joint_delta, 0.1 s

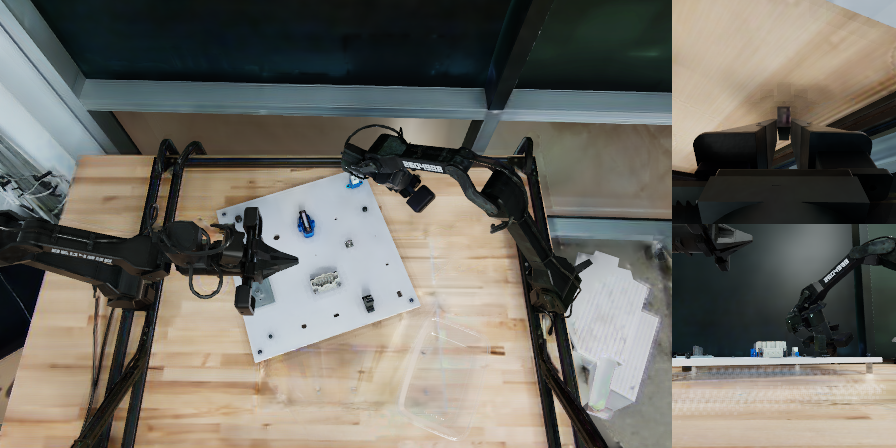R joints -34 135 103 -68 32 110, 289 -303 23, -43 -36 -83, 64 -77 1, 10. Camera 451 293 1053, 2 -42 -91, -100 -1 -1

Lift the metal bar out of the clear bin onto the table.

R501508499504496503496
